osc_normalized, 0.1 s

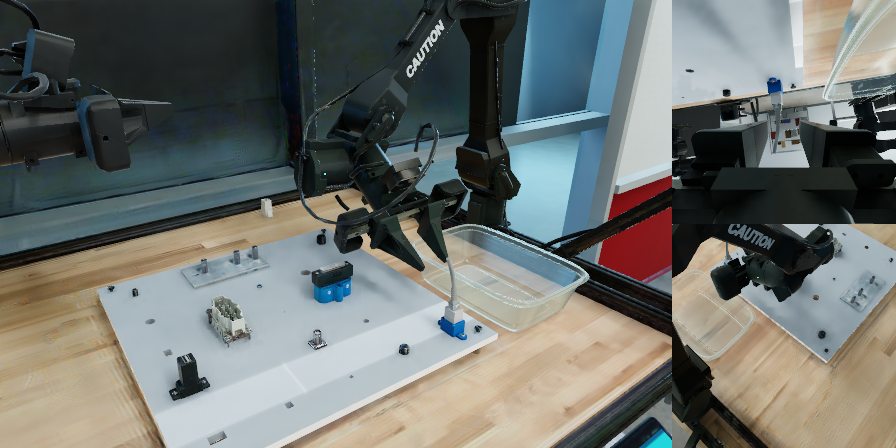R 275 138 99, 7 87 -49, -98 15 12, 31. Camera 696 548 396, -52 -76 -40, -83 56 0

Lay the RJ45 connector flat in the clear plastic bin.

[0.027, 0.053, -0.015, 0.029, -0.042, 0.053, 0.19]
